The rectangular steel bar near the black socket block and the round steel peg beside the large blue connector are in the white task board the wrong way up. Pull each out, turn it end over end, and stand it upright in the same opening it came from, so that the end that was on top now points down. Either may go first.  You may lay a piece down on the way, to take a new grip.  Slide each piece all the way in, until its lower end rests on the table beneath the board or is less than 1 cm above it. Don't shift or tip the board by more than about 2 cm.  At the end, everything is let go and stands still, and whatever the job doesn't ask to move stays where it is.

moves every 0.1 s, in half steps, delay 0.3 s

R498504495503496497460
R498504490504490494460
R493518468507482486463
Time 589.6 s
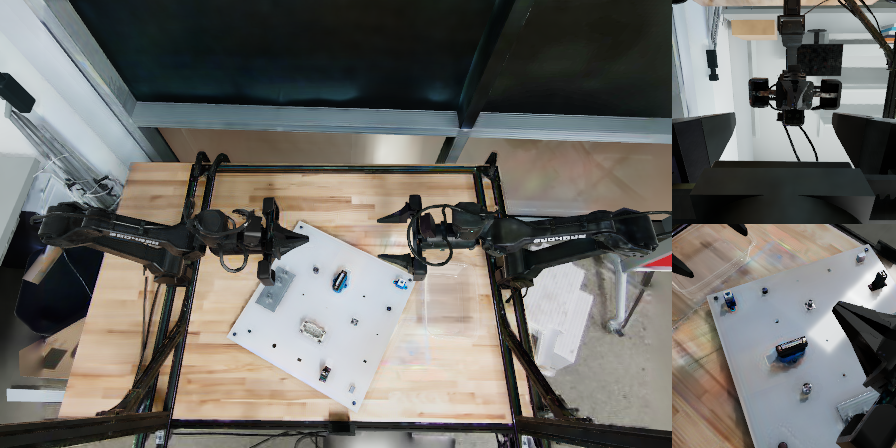C565 R516696329401513504496500400080

R489530450509476481482
R483544422514470477493
R481554406514466477500
R479560393514464477500
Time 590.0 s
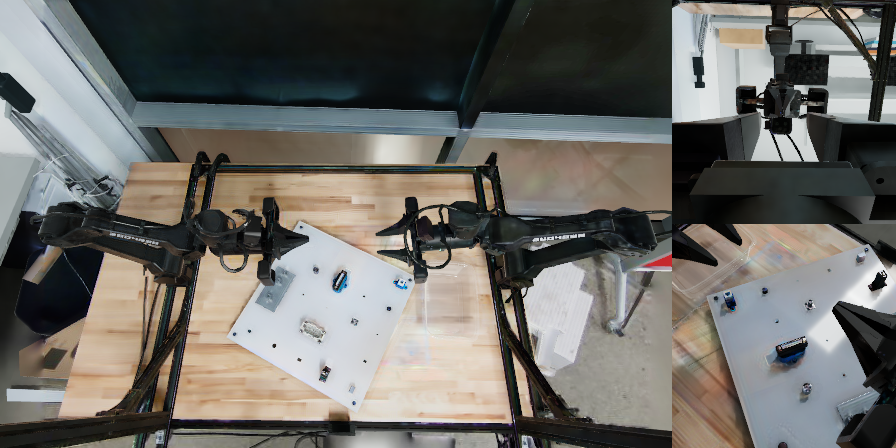C565 R515699324403521494507504400031

R478562396514464477500
R479562391512464477500
R479566391513464479500
R479564391511464480500
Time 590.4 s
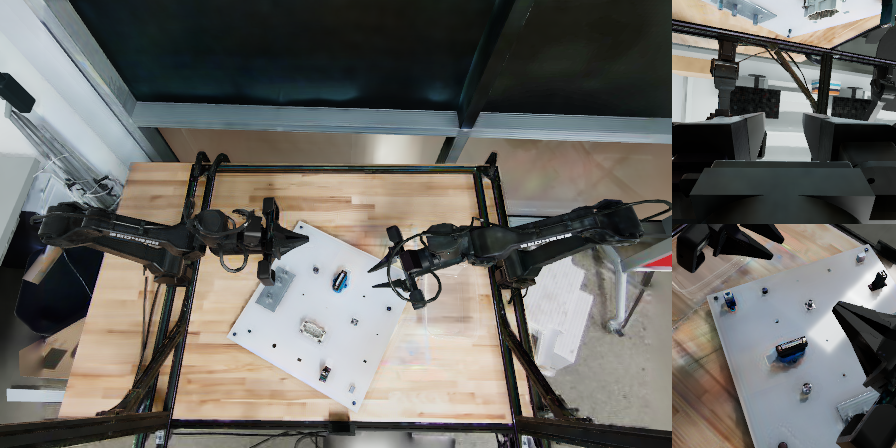C565 R511711304412539473533510406030

R479562391511462480500
R479560391511462480500
R479560391512462482500
R481562397511460480500
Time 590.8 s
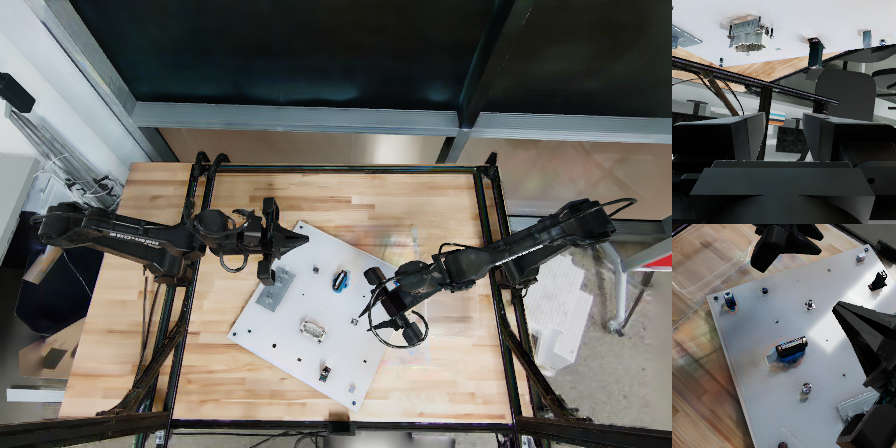C565 R507725282428554457557510418030

R482558399511458480500
R487550421509460481500
R491542439508464483500
R495530469504476489500
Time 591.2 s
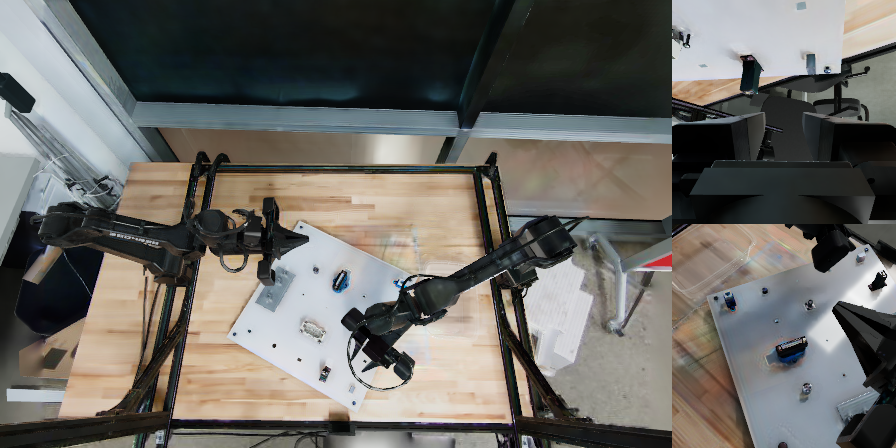C565 R503739259454568443581505441030

R498522490502488495500
R499510498
hold
hold
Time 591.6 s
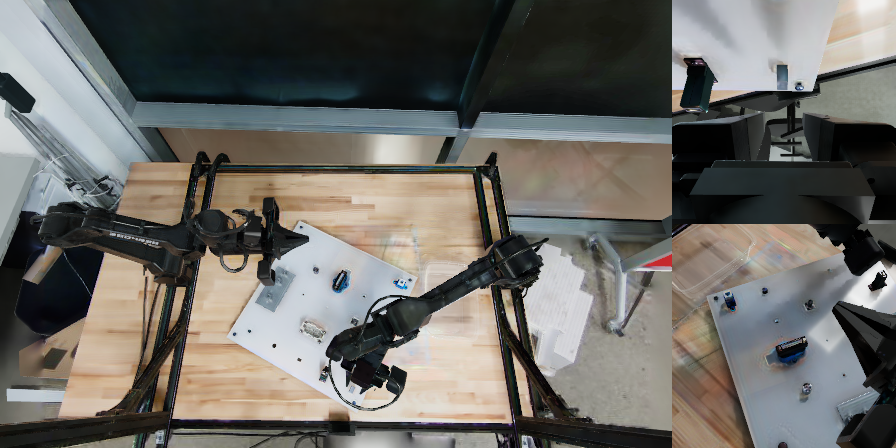C565 R503745253468572439589500454030

hold
hold
hold
hold
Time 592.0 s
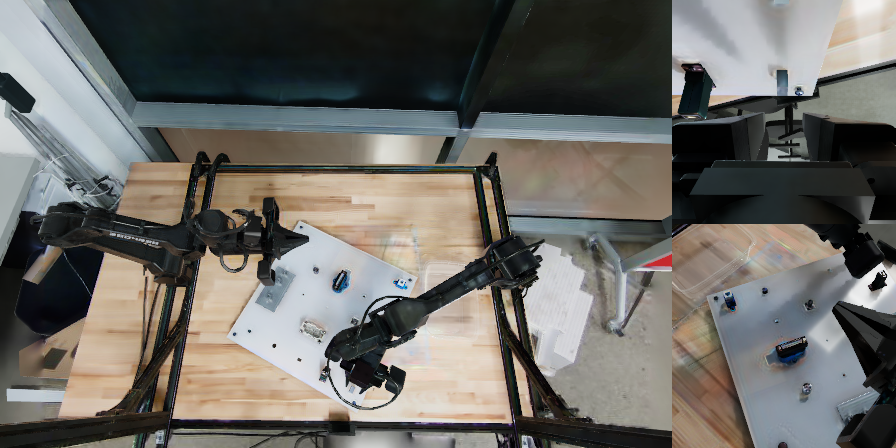C565 R503745254468573439589500454030

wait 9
R500506500
R500510500
R498510501
R499514498
R498512496
R497514499
R497510497
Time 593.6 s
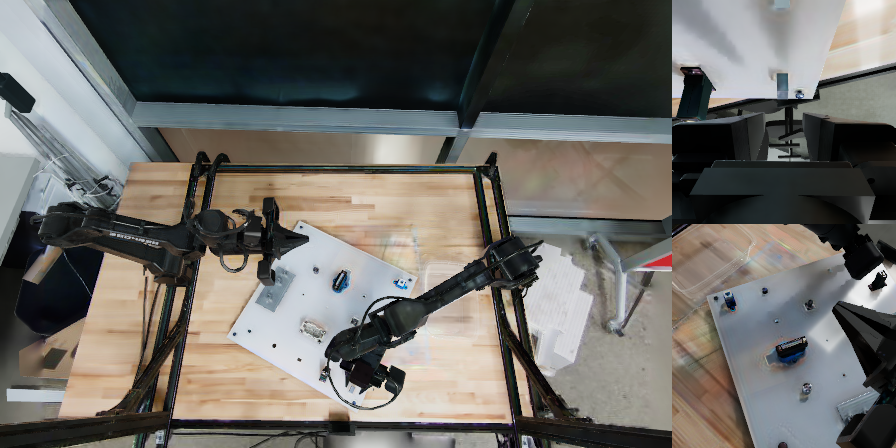C565 R502747253468572439589500454030

R497512499
R497512499
R499512498
R499514498
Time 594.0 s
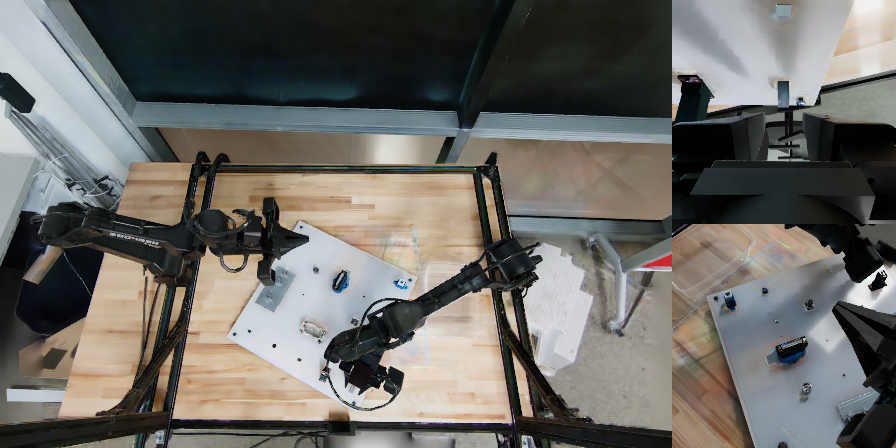C565 R502749253468572439589500454030

R502512499
R500510500
R500512500
R500512500
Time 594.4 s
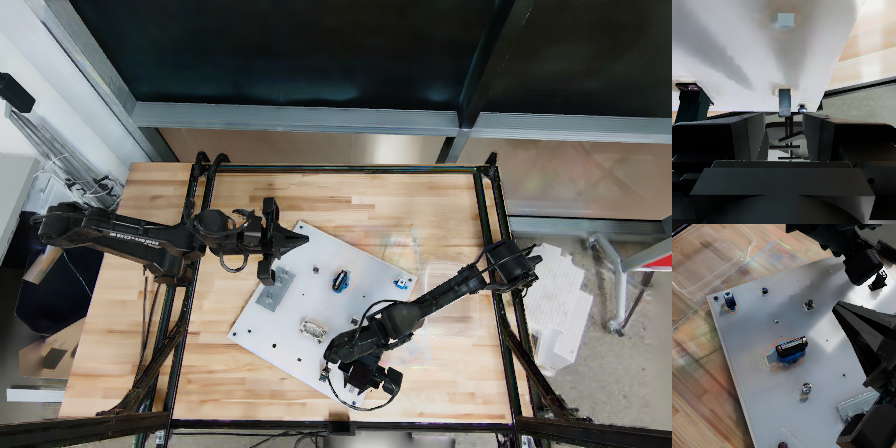C565 R502751253468572439589500454030

R500512500
R501512497
R500512500
R500512500
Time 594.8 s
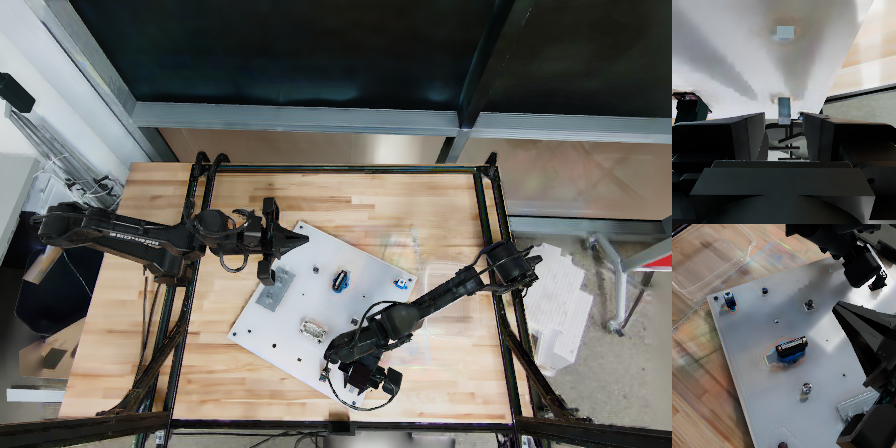C565 R502753253468572439589500454030

R500512500
R500512500
R500512500
R502514499
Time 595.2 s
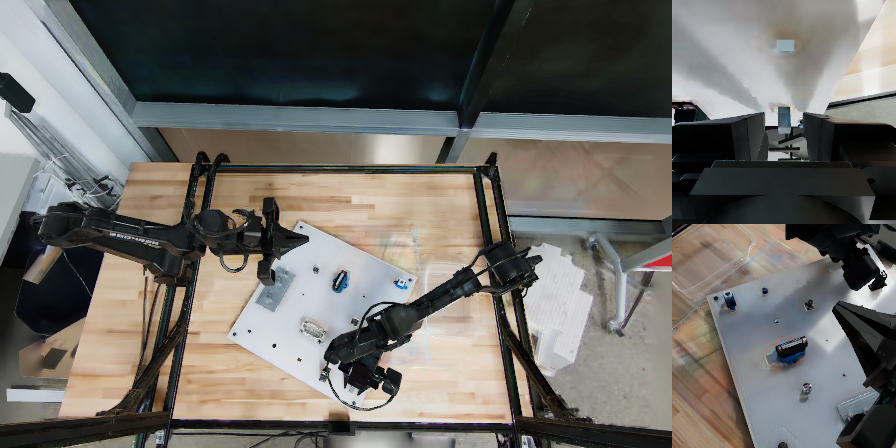C565 R502755253468572439589500454030

R500500500500500500500
R500500500
R501506502
R501504502
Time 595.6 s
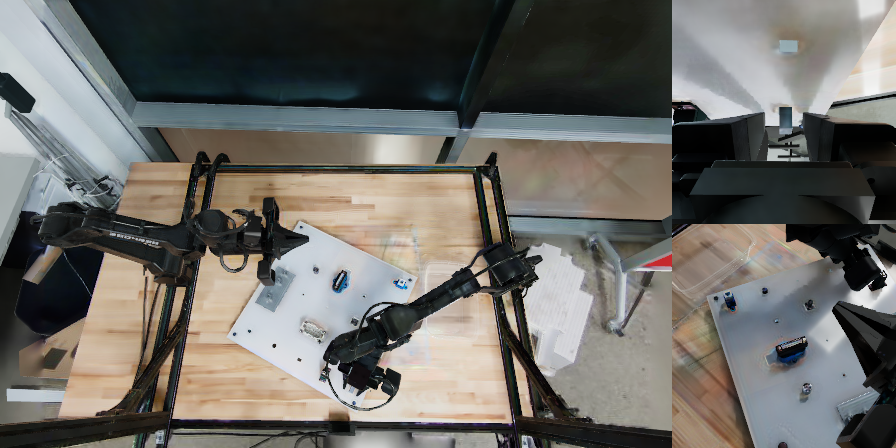C565 R501755252467571438589501454030

R502506499
R502506499500500500469
R501506502500500500469
R501504502501500497482
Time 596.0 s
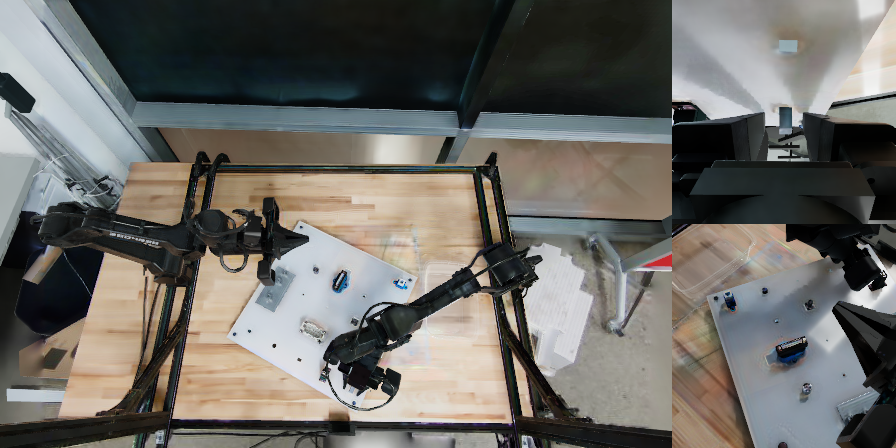C565 R501755252467571438589501454030

R503506501501500497490
R502506499502500499490
R501504502500500500491
R501504502
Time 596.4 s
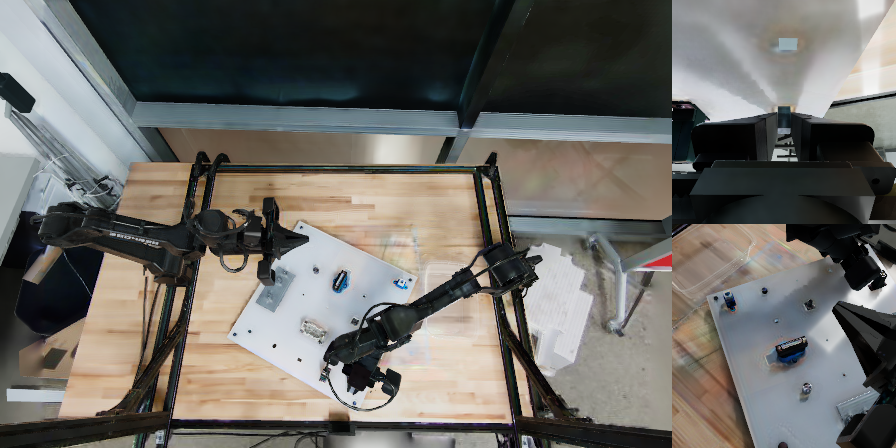C565 R501755252468571438589501455010

R503506501
R501504502
R503504501
R501500502
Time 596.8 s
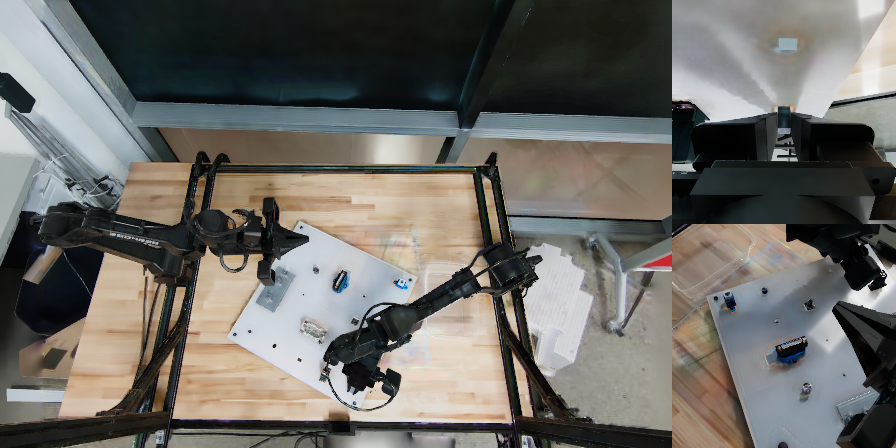C565 R501755252468571438589501455010

R500496500
R500482500
R502468499
R502456499506502499491
R501454502512504497491
R499462512531506495491
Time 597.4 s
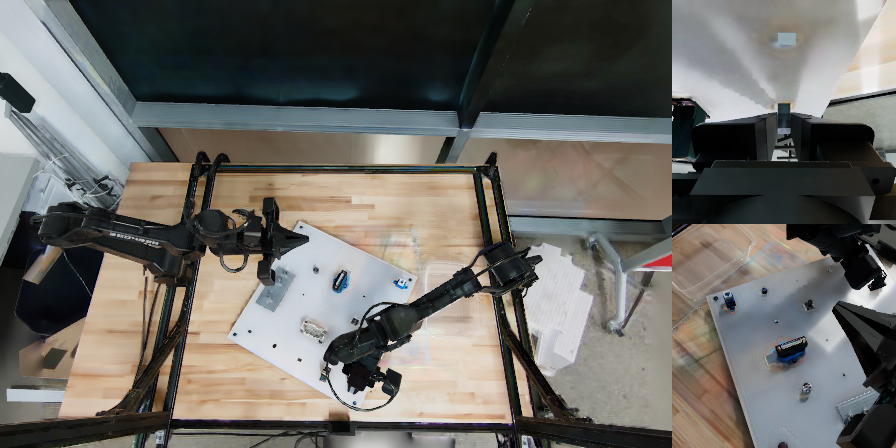C565 R502751252468572439589500454010

R502478519544508491490
R509484551556506489490
R516486576560504487490
R520490596560500487490
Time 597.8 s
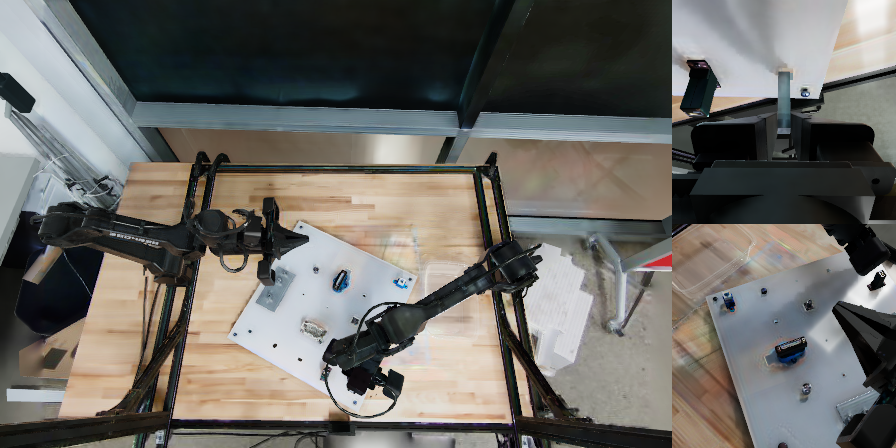C565 R502745256470586459587508452010

R520492600555498487491
R522500606554494483490
R521502609554492483490
R521504607552490484491
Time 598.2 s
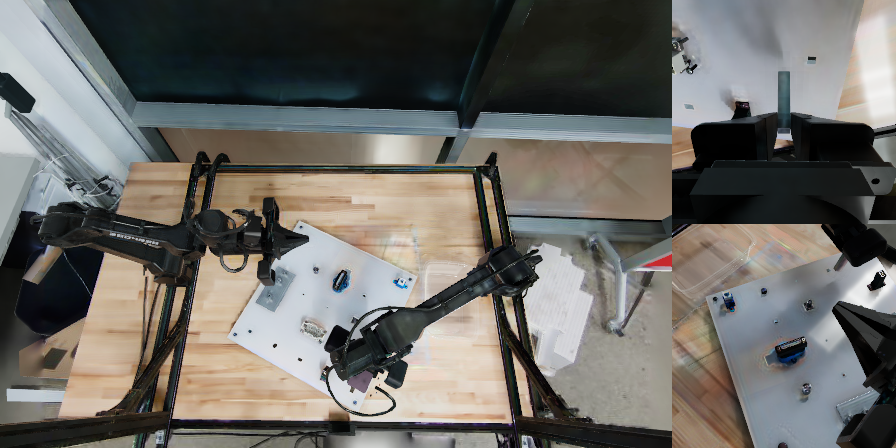C565 R506742274479598495589518458010

R522508606551488482490
R523512603552484479490
R522516604551482478490
R519526594552480475490
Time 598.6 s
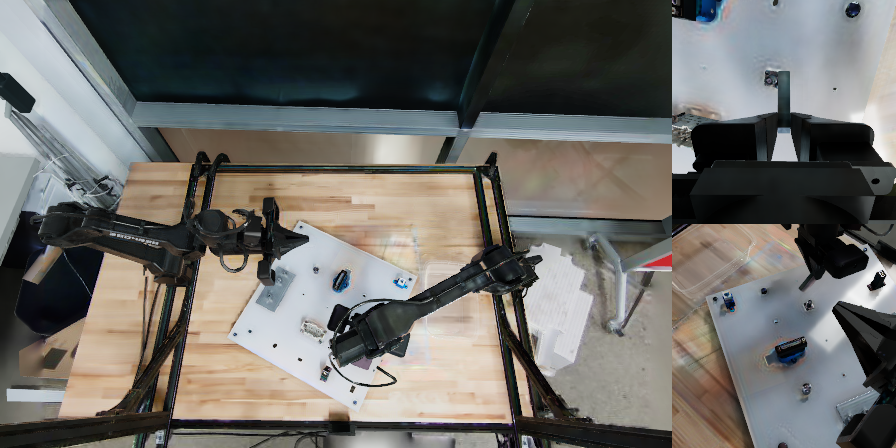C565 R510743295489595529594519473010

R517530584553480472491
R513534553547480473491
R505534526540480476491
R501530506523488488491
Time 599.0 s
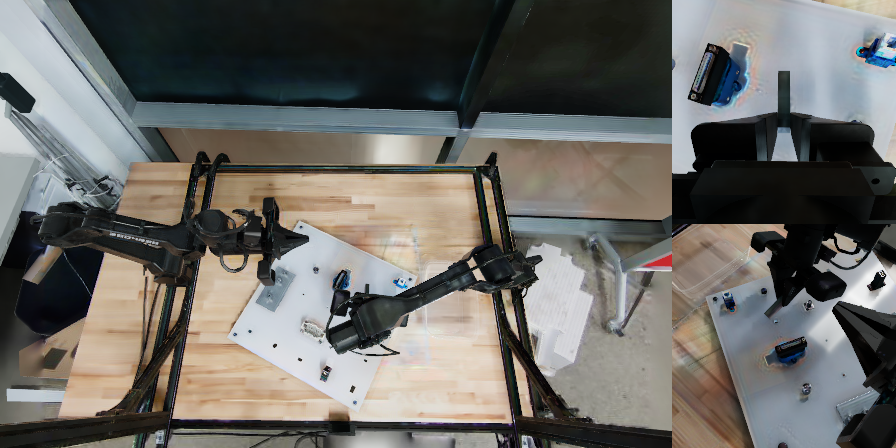C565 R513748313498580560599509492010

R501526502509496496491
R500516500
R500506500
hold
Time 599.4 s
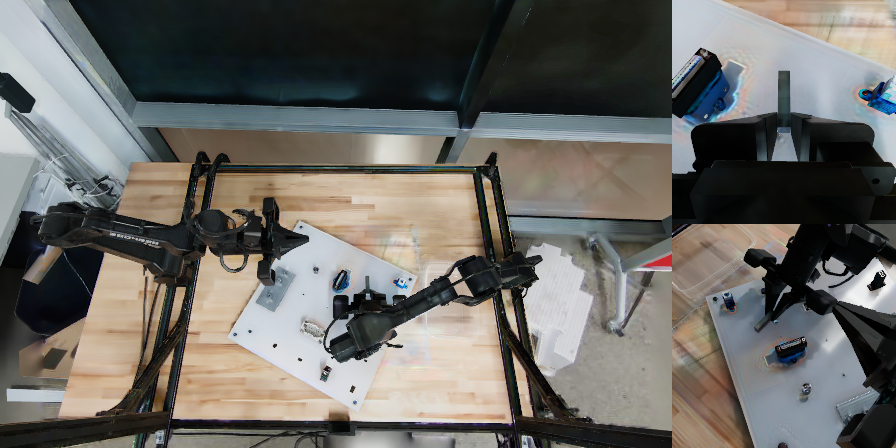C565 R514753315499571570600501500010

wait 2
R498504501
R500510500
R499512498
R500512500
R500510500
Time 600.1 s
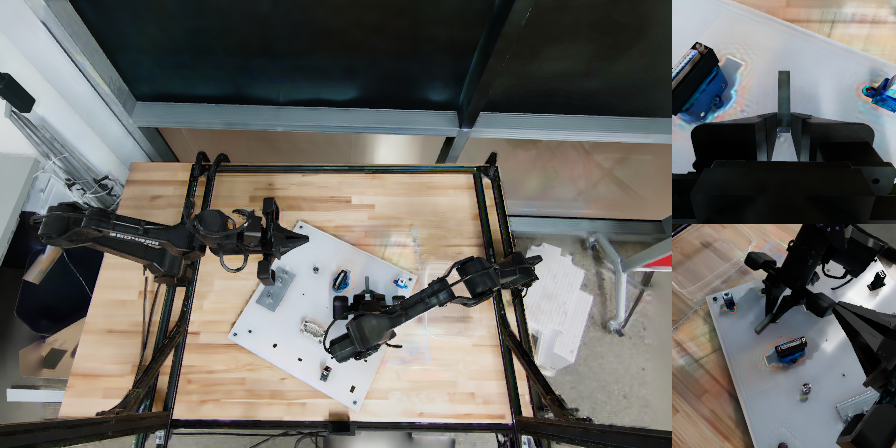C565 R514754315499571570600501500010

R500500500
R500500500
R500500500
hold
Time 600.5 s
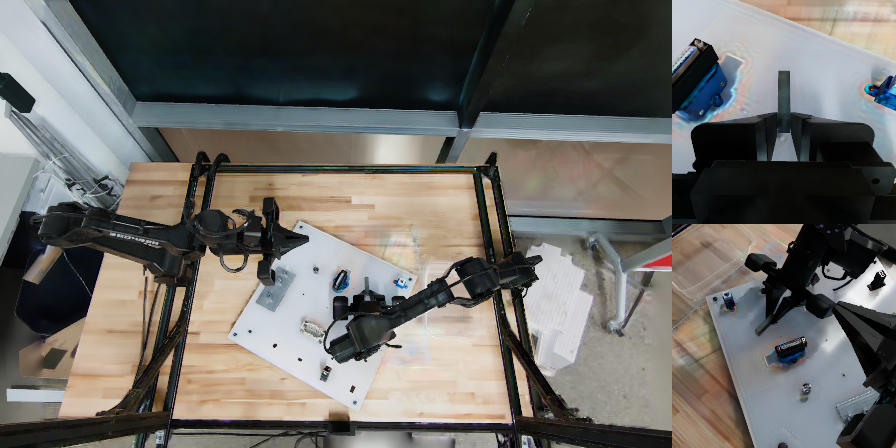C565 R514755315499570571600501500010

hold
R500502500500500500521
R500502500500500500521
R502502499500500500517
hold
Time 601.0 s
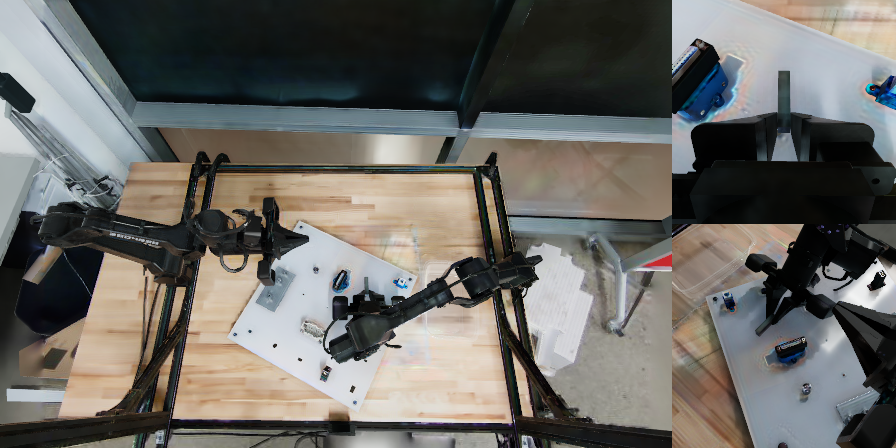C565 R514755315499571571600501500012

hold
hold
hold
hold
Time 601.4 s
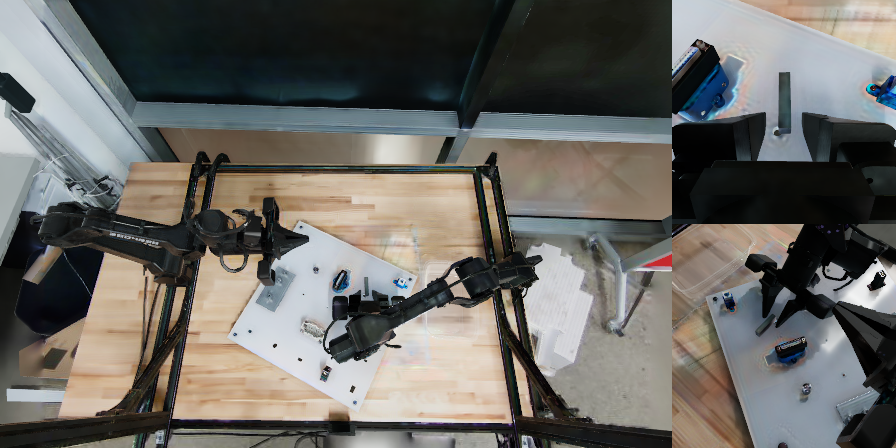C565 R513755315499570571600502500029

hold
R500498500493502499500
R500498500488502497500
R499494498471506504500
R498492496456506510500
R496492500439502516500
R495496502427498517500
R494498507420492507500
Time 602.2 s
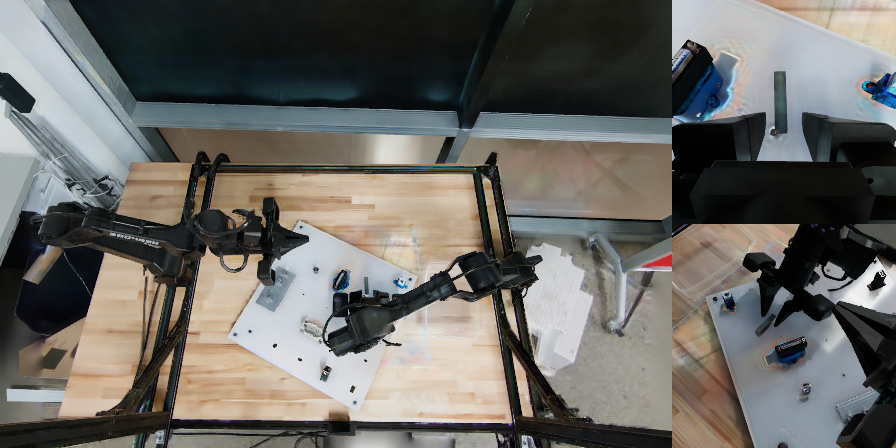C565 R514755315501582557600503495029

R496498511417484495500
R499496513418480501500
R497496514418480512500
R497496514420486507500
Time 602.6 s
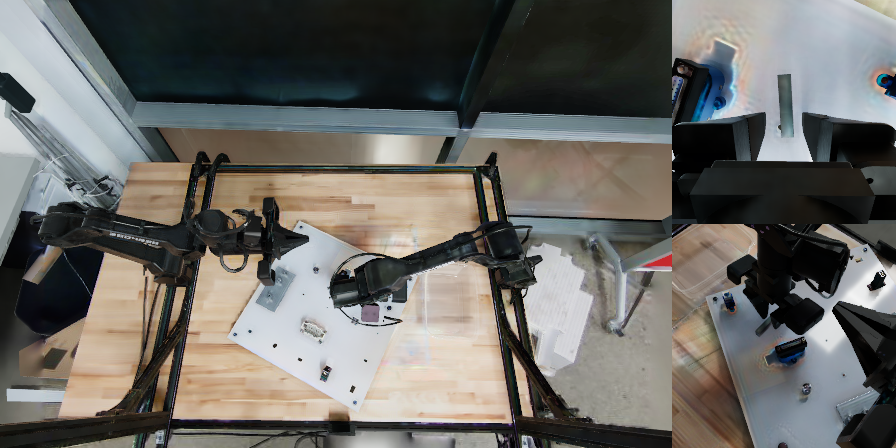C565 R514754317497600499600503498029

R499494513421490495500
R501496508433498488500
R500494504447502488500
R499496503466504493500
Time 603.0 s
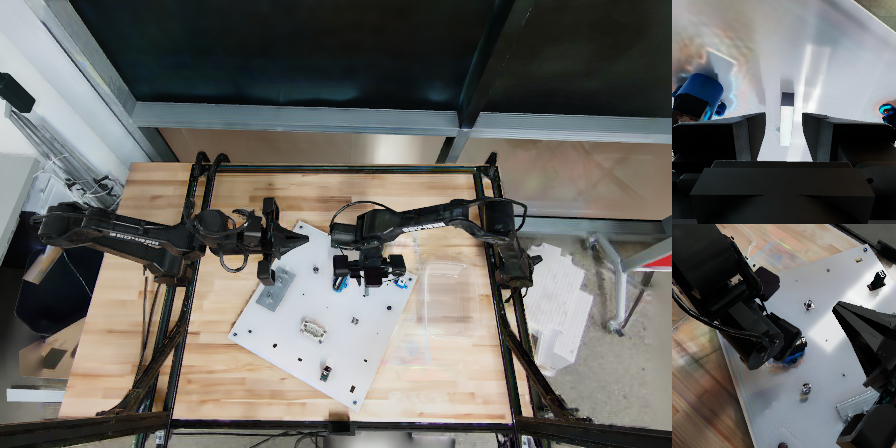C565 R513754320497587450600505502029

R498494501478504501500
R498496501491502504500
hold
hold
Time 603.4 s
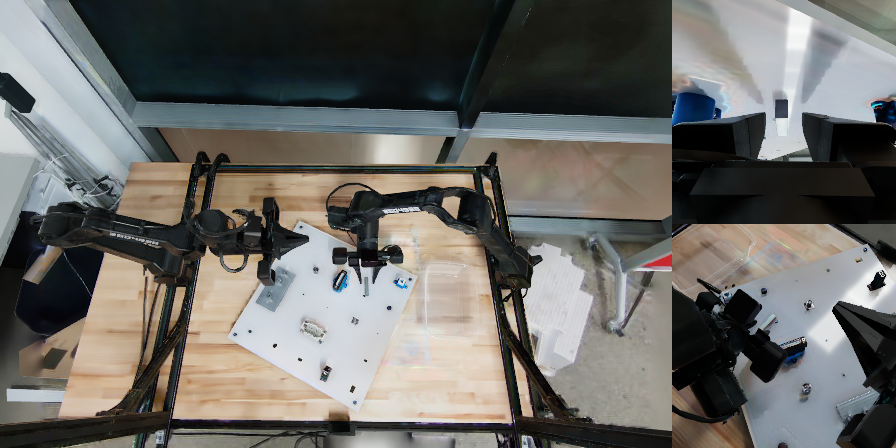C565 R514754320499570428600499499029

hold
hold
hold
hold
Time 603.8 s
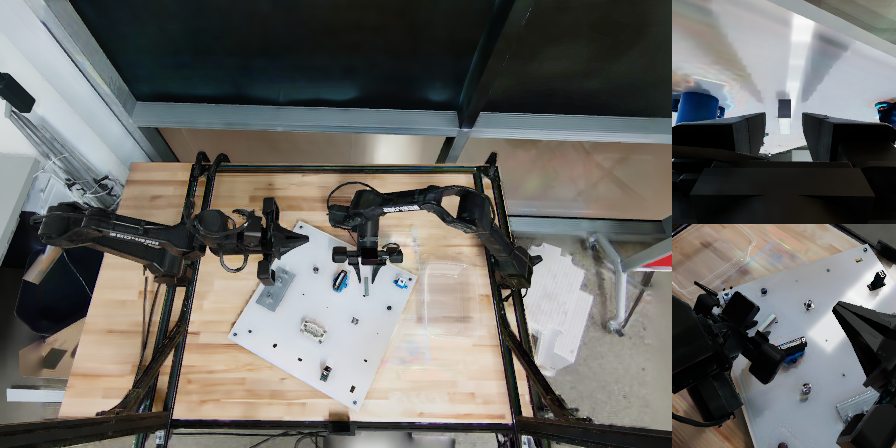C565 R513754320498569427600501498029

R502502499
R502506499
R502510499
R502510499
R504510498
R503512501
R501510502
R500500500
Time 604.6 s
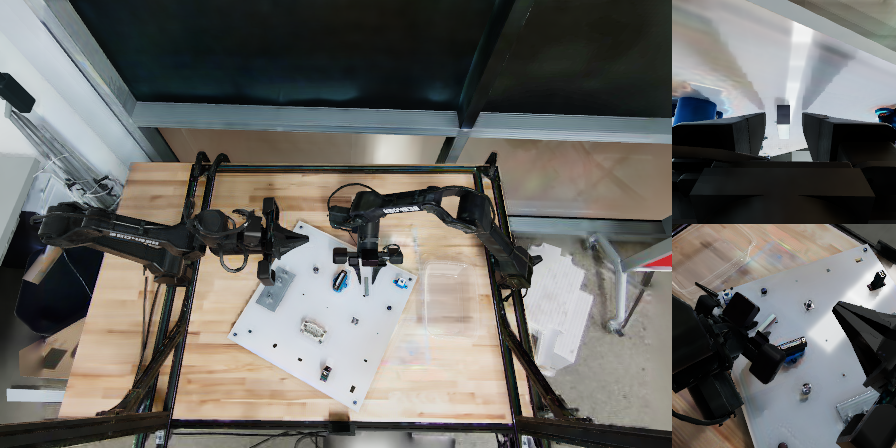C565 R514755320498569427600502498029

R500500500500500500500
R500500500
R503500501
hold
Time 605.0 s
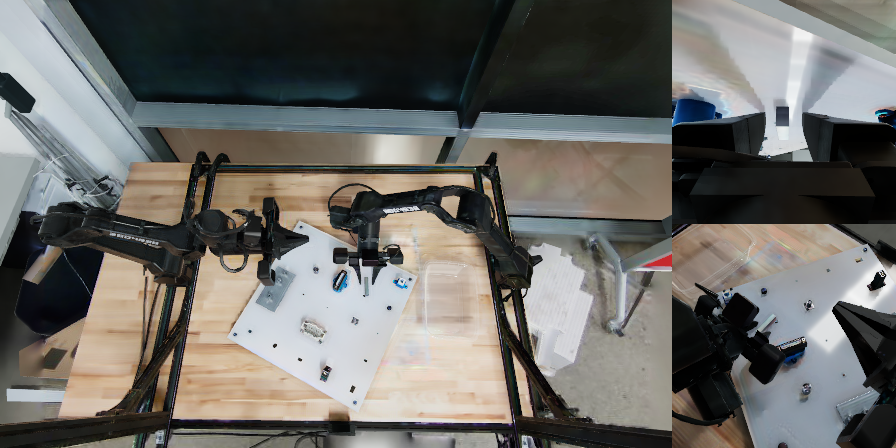C565 R514755320498569427600502498030

hold
R500500500500500500470
R500500500500500500470
R500500500500500500482
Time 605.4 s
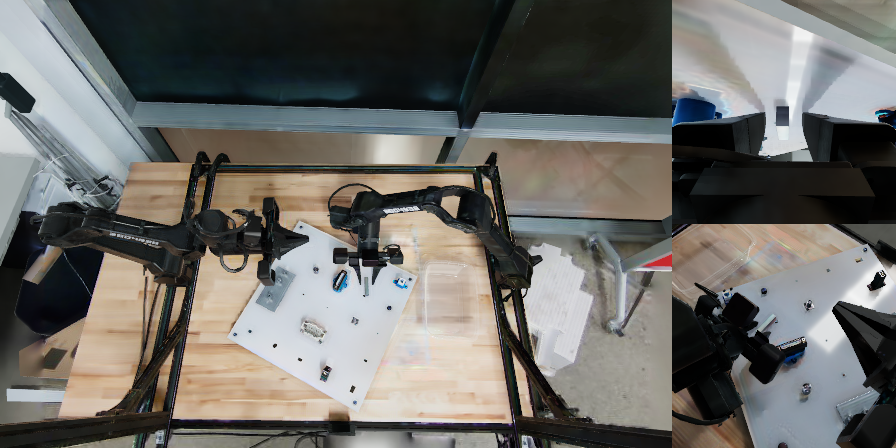C565 R514755320497569427600502498030

R501500502500500500491
R500500500500500500491
R500502500500500500491
hold
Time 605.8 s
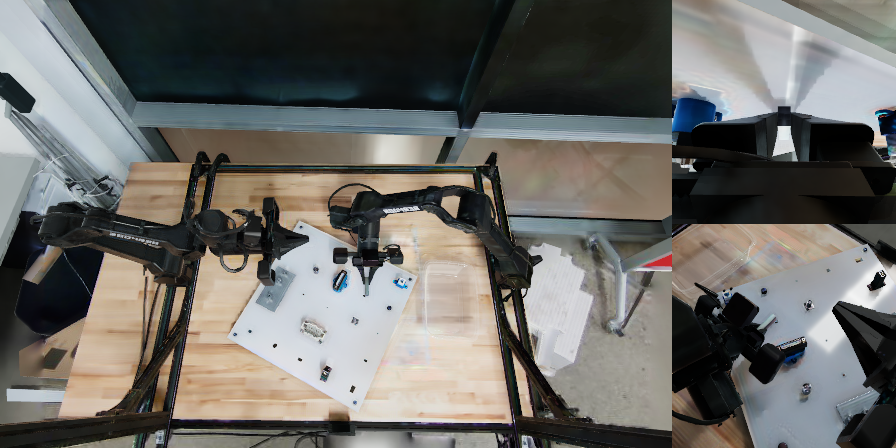C565 R514755320497569427600502498010

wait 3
R500488500501500502491
R500478500502500504491
R499472492504522489491
R497472484507544471491
R492470458503568453491
R488468438500578445491
R487470421494582437491
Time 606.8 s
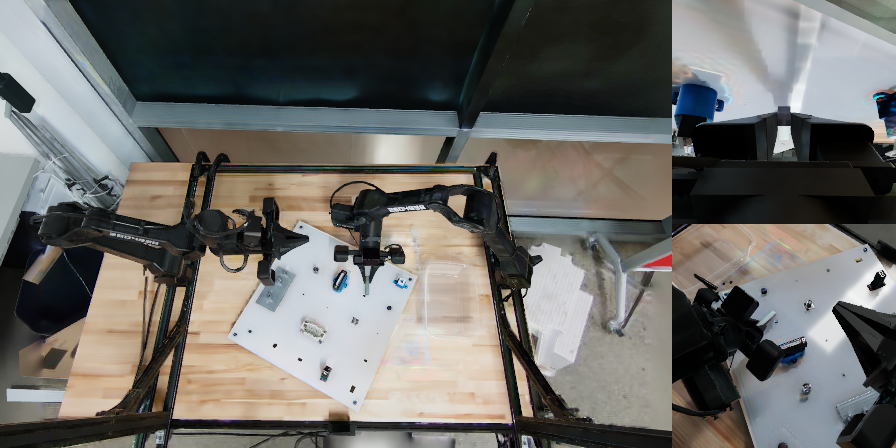C565 R513751319493572431599495484010

R485474415492582436491
R485478411487582436491
R485482411485582437491
R484484409483582437491
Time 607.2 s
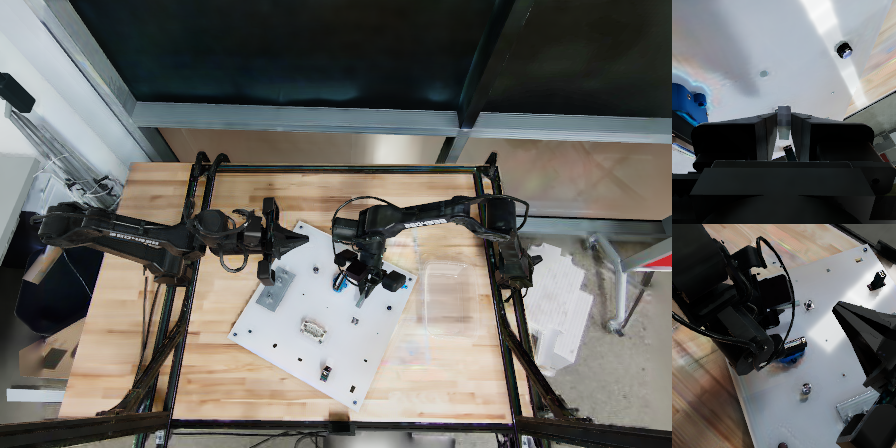C565 R511745304487576436565458437010

R484484409484582439491
R485490411482582438491
R482490410481582441491
R483492411478584440491
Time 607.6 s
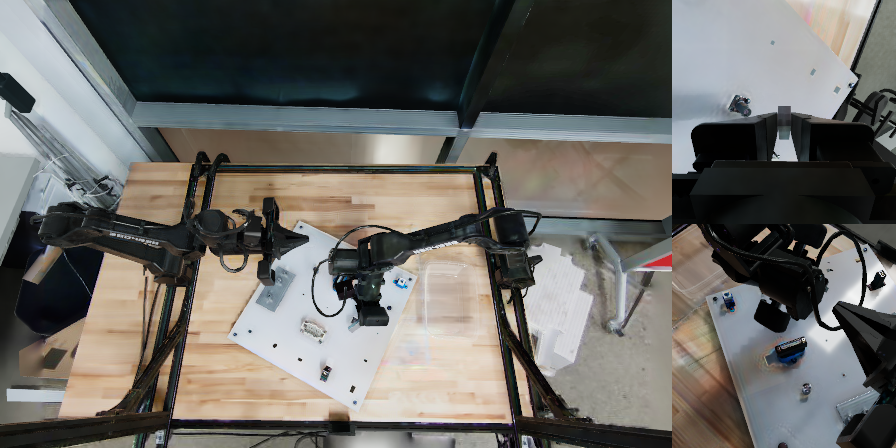C565 R508742284484577439489437423010

R484496413475586439491
R484500418474588435491
R485502421472588431491
R488504433474588426491
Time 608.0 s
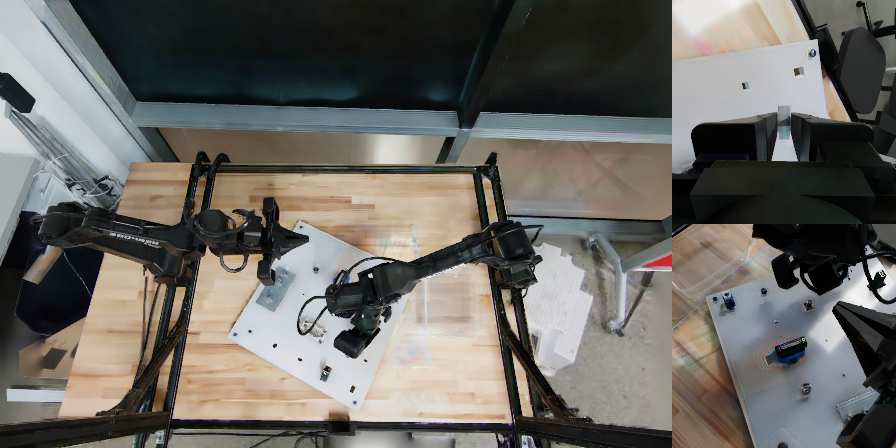C565 R505742269481577439432445452010

R490506443475588424491
R494508466481578432491
R497508484485566441491
R500508496490542463491
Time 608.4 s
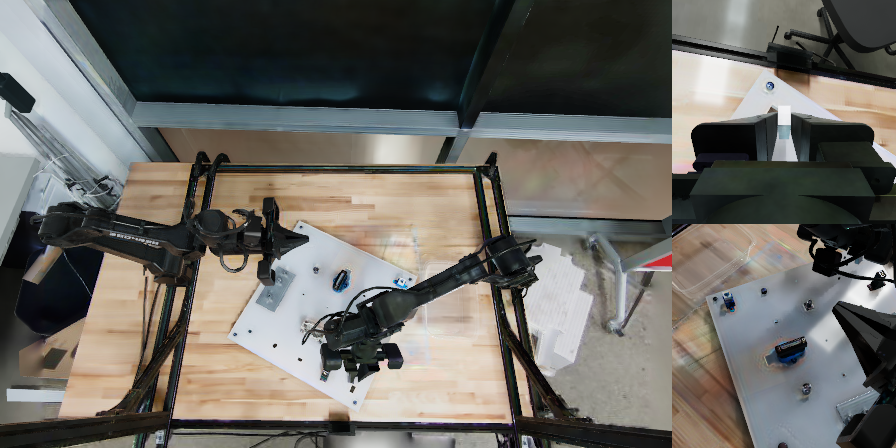C565 R502743255481577440402485513010

R500508500495524478491
R500504500499508492491
hold
hold
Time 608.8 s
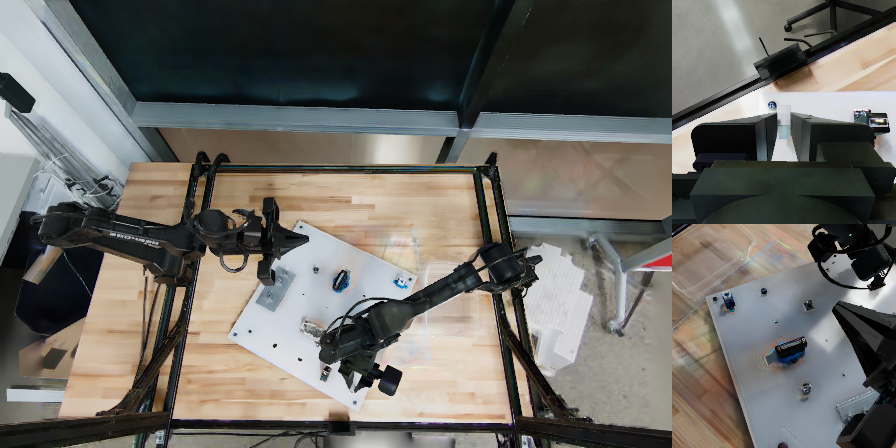C565 R502745253483579441412515546010

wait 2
R500506500
R500514500
R500520500
R500520500
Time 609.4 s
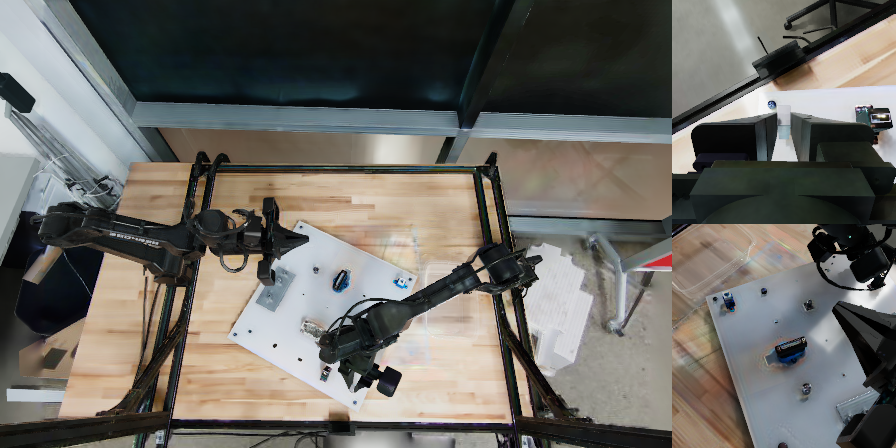C565 R502746253483579441413516546010

R500518500
R499514498
R500512500
R500512500
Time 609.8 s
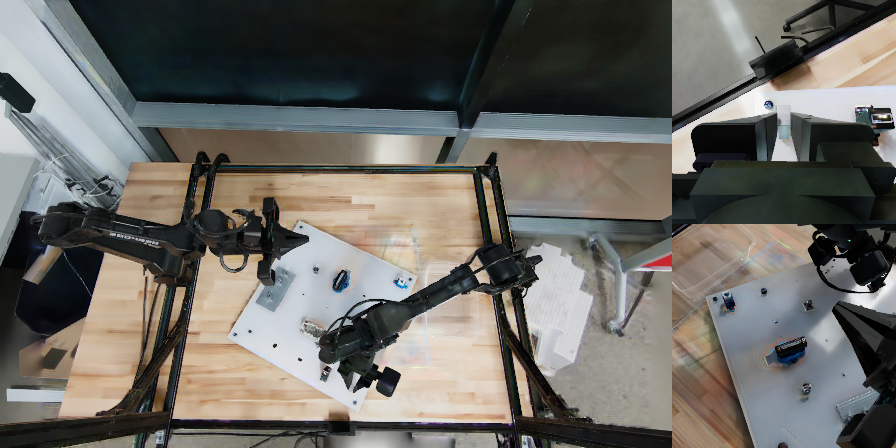C565 R501747253482578440412515546010

R500510500
R499510498
R497510499
R497502497
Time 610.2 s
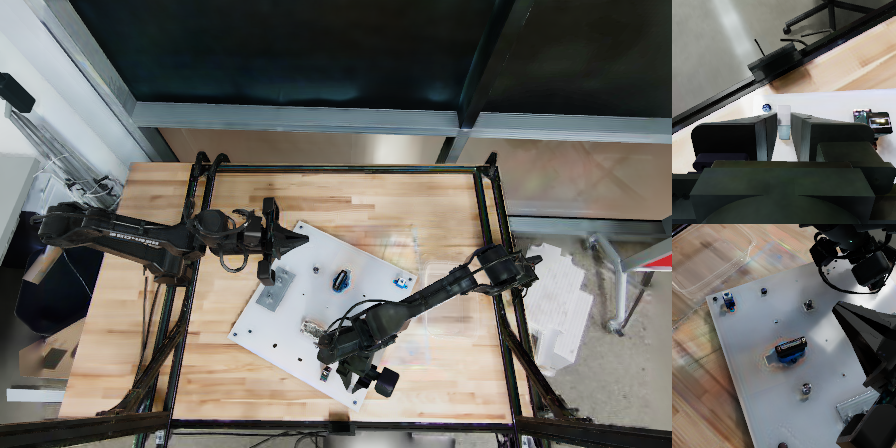C565 R500748252482578440413515546010

R497502499
R495502498
R497504499498500505491
R502506499499500512490
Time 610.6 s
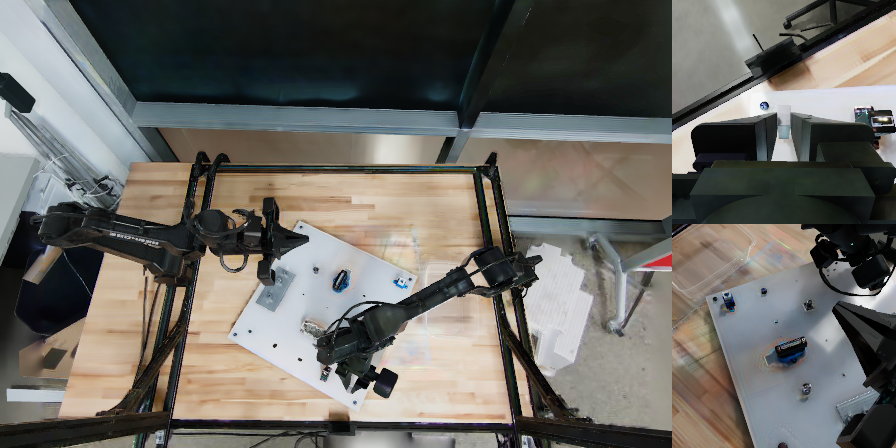C565 R500749252483579441413516546010

R505508502497500514490
R506506499497500514491
R506508504497500514491
R505506502497500514491
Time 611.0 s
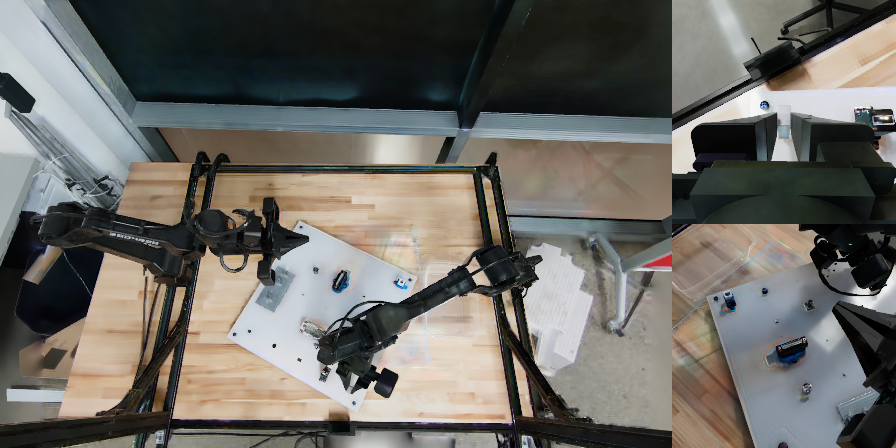C565 R500750252479577440412511546010

R507512501497500512491
R510514502499500512490
R507508501499500507490
R504508500
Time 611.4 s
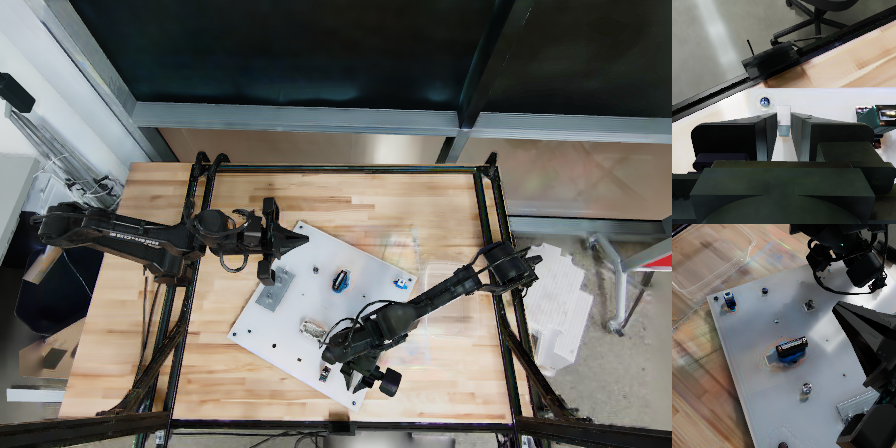C565 R501752252470573438411503546010

R502510499
R503512501
R500500500
R500500500
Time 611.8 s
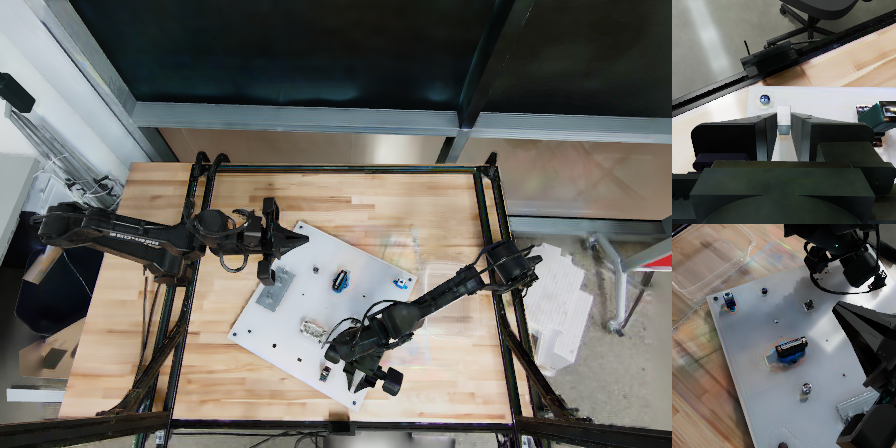C565 R502753253468572438411500546010

hold
hold
hold
hold
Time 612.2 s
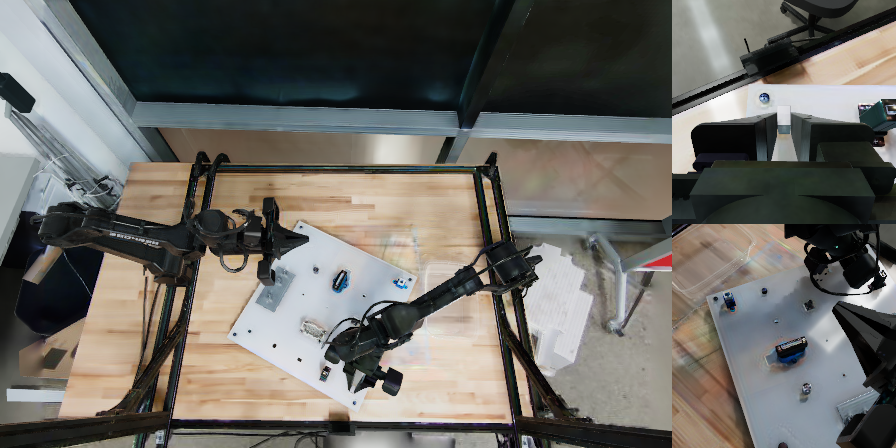C565 R502753253469572438411501546010

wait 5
R500502500
R499504498
R500506500
R502508499
hold
hold
hold
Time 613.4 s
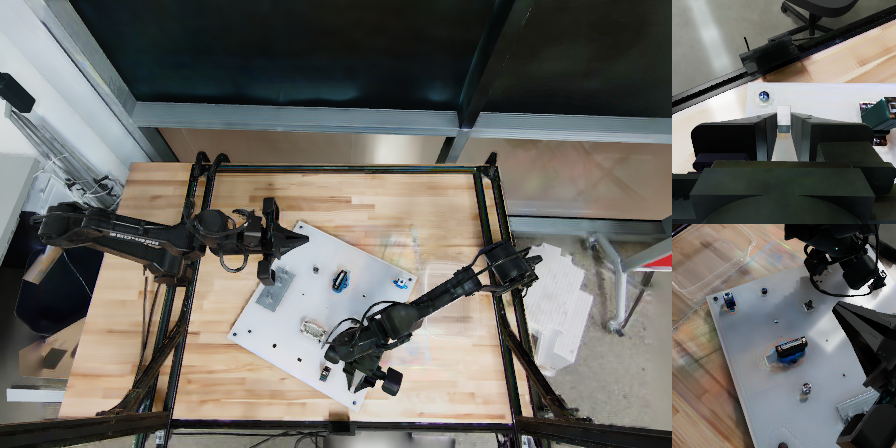C565 R502754253469572438411501546010

hold
R500500500500500500525
R500500500500500500524
R500500500500500500519
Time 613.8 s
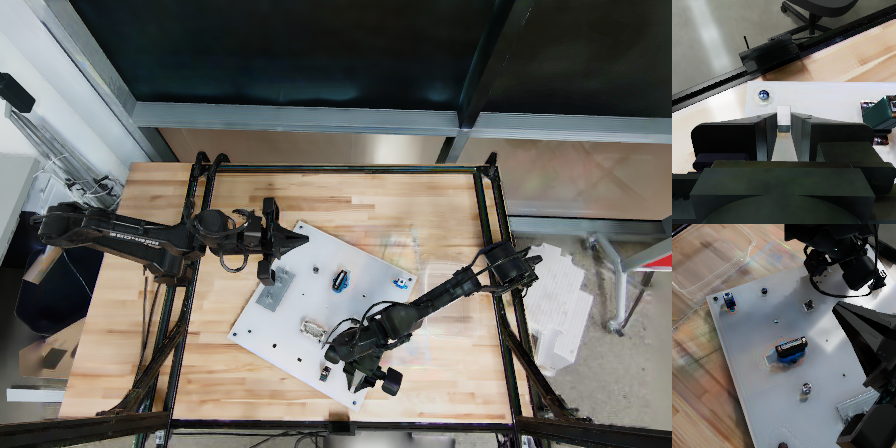C565 R502754253469572438411501546012

hold
hold
hold
hold
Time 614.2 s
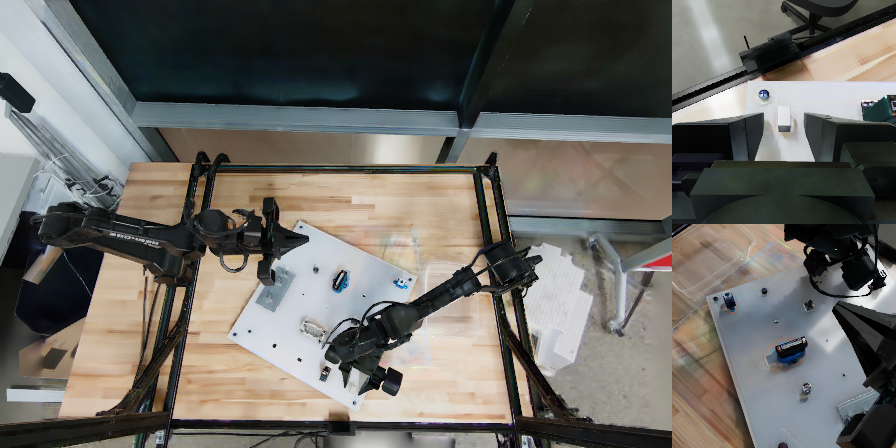C565 R502754253469572438411501546032

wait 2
R500490500
R499480498
R502460514
R504446529
R506448559509484516500
R507456580518470531500
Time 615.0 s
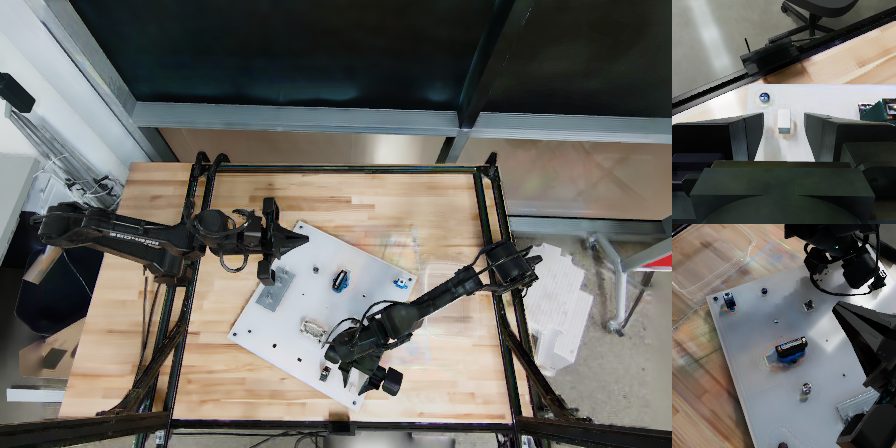C565 R502751253469572438411501546033

R504466590531450550500
R503476586536440558500
R499480581541432563500
R495484579543430562500
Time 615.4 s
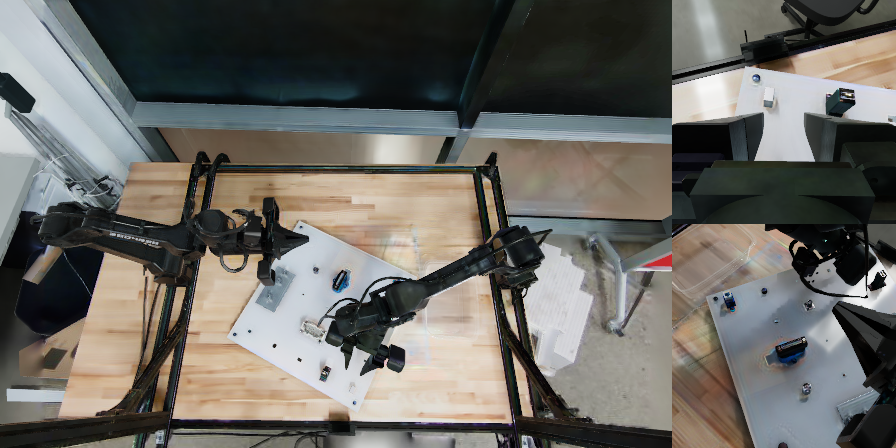C565 R503741268467573440406480528033

R490486577543428564500
R486486578543428564500
R481490576545428563500
R478492575547428562500
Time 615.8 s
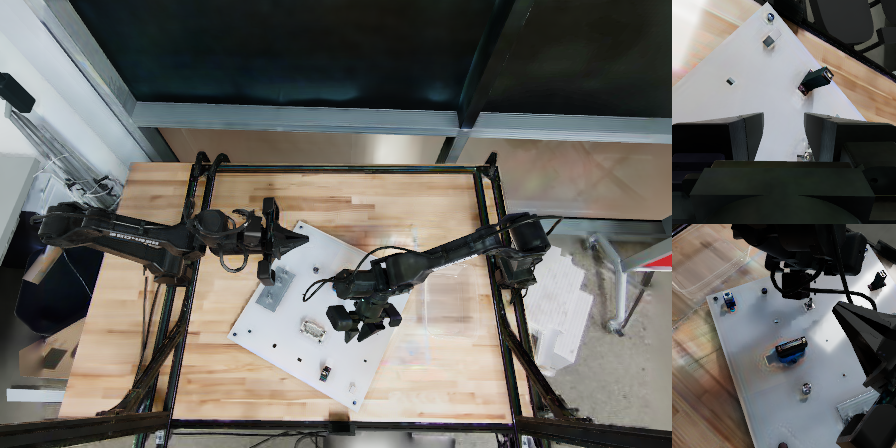C565 R502738283465574443424441471033

R473496573547426562500
R471498574546426561500
R465498574548428560500
R463500571547428558500
